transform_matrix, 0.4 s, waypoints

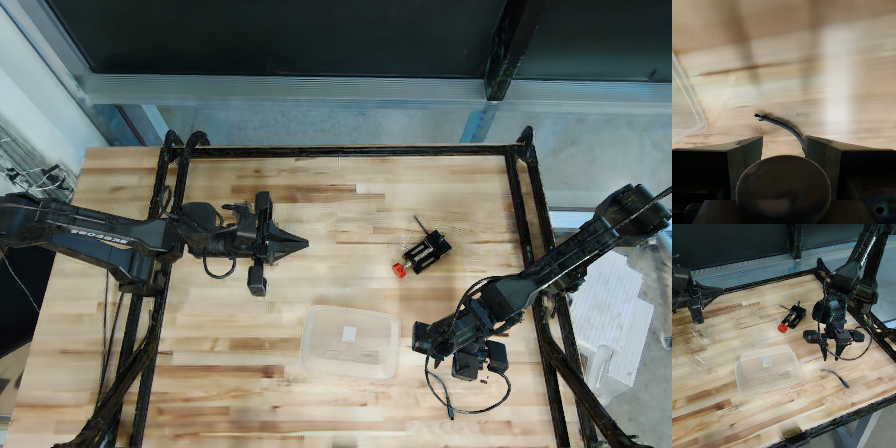R 255 187 46, 21 38 -90, -97 22 -14, 35. Camera 466 324 1030, 2 -43 -90, -100 0 -2
matrix: -0.146 -0.966 0.213 0.255 -0.899 0.219 0.378 0.187 -0.412 -0.136 -0.901 0.046; gripper: 0.035

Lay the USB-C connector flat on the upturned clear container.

matrix: 0.088 -0.995 -0.046 0.246 -0.902 -0.099 0.421 0.253 -0.424 0.005 -0.906 0.044
